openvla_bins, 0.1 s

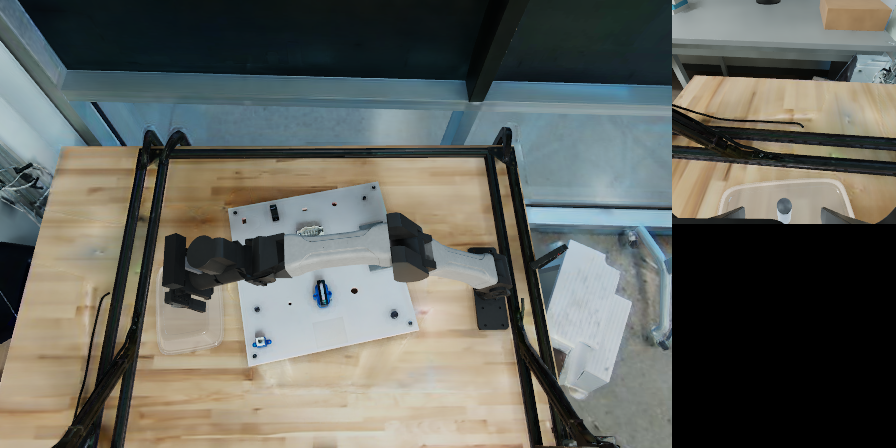R -320 133 952, -90 24 36, -9 -91 40, 65. Camera 1074, 2 -41 -91

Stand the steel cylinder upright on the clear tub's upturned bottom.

142 125 124 128 129 128 249
